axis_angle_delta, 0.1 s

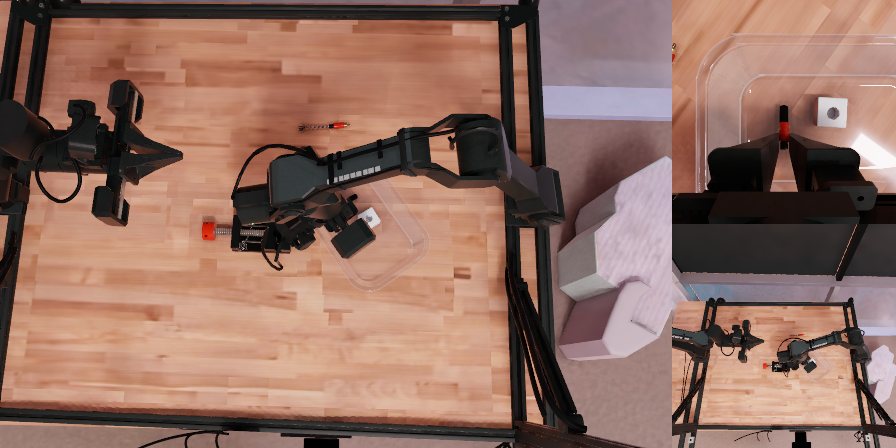R 322 2 27, -27 -19 -95, -59 81 0, 9. Camera 319 288 1104, 1 -23 -97, -100 -3 0

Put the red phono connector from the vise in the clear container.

position: 0.0 0.0 0.0; gripper: 0.0
